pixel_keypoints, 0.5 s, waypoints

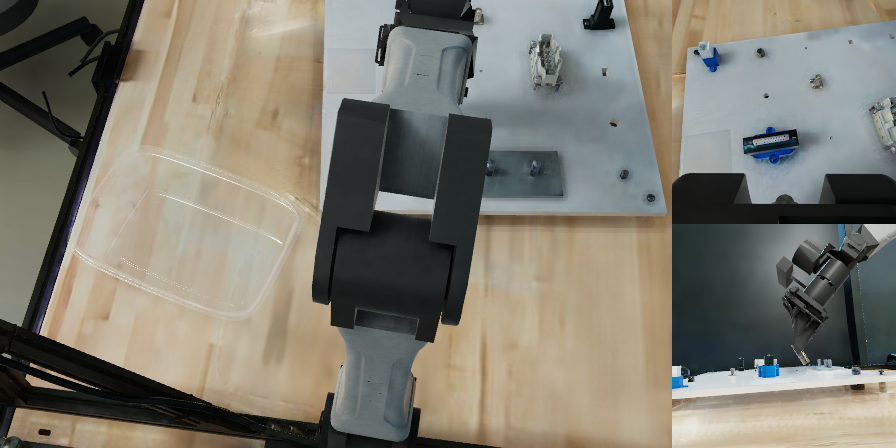R 102 -153 953, 12 -22 97, 98 16 -9, 13. Camera 843, 0 -48 -87

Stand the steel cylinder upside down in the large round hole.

R585319514579304512597308513
